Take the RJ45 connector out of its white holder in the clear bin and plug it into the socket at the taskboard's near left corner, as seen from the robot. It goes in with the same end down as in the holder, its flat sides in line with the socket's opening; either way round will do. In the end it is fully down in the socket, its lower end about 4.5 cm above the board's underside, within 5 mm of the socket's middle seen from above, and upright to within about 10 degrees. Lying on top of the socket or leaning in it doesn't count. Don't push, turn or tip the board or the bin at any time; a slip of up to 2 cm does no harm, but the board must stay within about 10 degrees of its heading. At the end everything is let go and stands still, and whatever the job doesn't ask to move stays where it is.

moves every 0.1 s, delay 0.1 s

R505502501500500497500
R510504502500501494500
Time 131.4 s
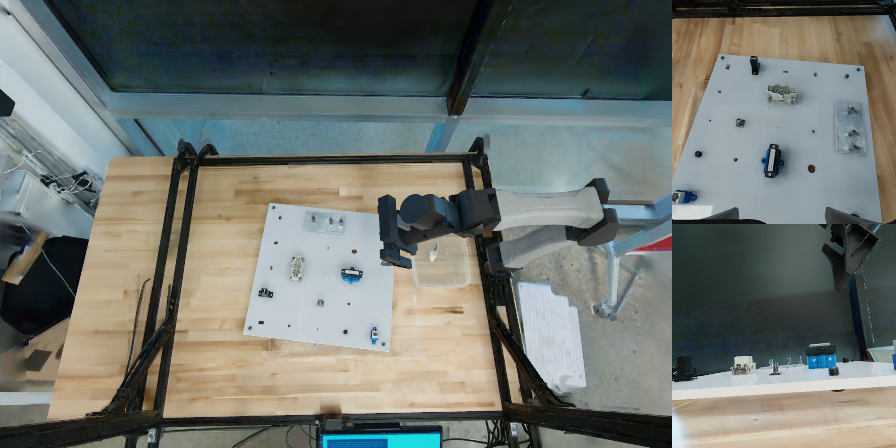C568 R525717321431573500501501600074

R521507505500501488493
R532513507500501481493
R542520509499502474490
R549526510499502470500
R553530509499501466490
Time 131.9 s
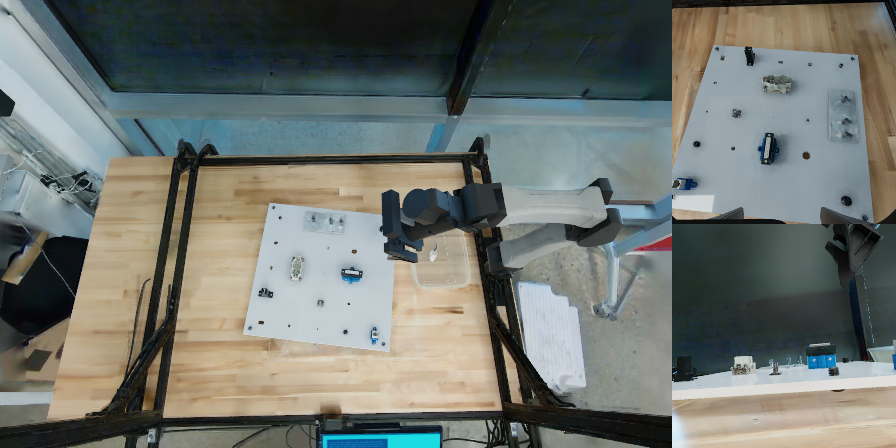C568 R531716324439579502504501600056

R555532508498501464500
R554529506498500464491
R552526505497500465500
R550523504497500466491
R547520503497500466500
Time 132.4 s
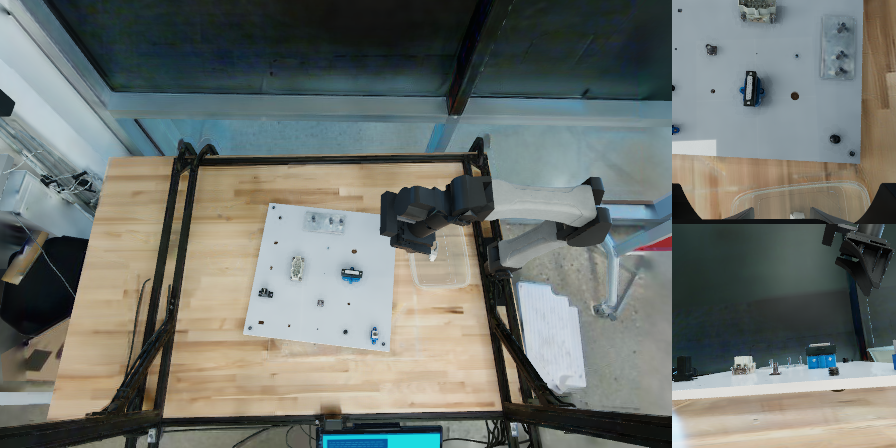C568 R544723327465594503507499600047

R549520504497500468492
R548520505497500472500
R542516504498500478500
R540518503498499481500
R537518502498499484500
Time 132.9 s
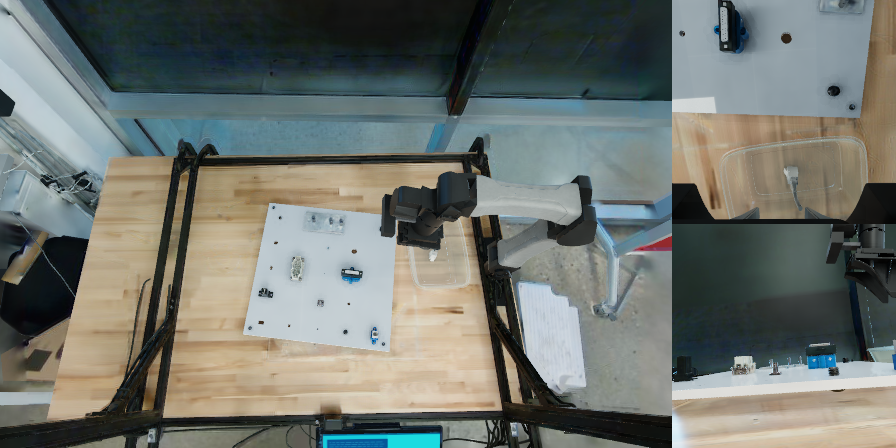C568 R556728329490600501508499600039

R535517503498499487500
R532513502499499489500
R528509501499499491500
R523507501499499492500
R523509501499500492500
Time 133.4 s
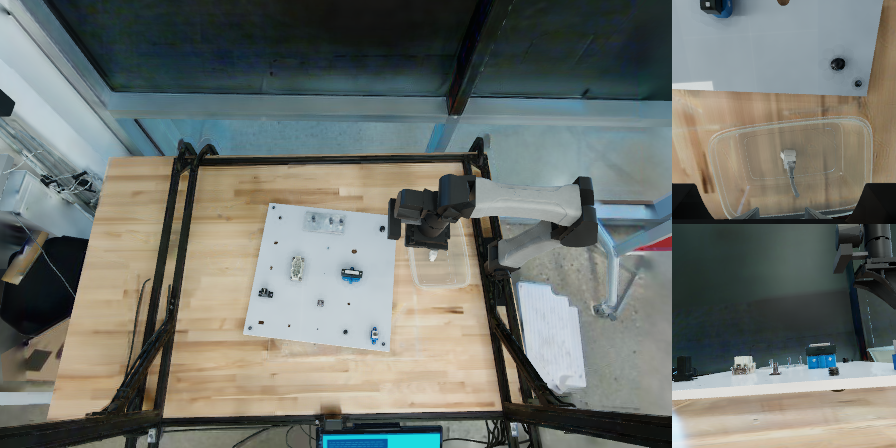C568 R562731330496600501508499600039

R523510501499500491500
R523511501499499491500
R522510501499499492500
R520509501499499493500
R517507500499499494500
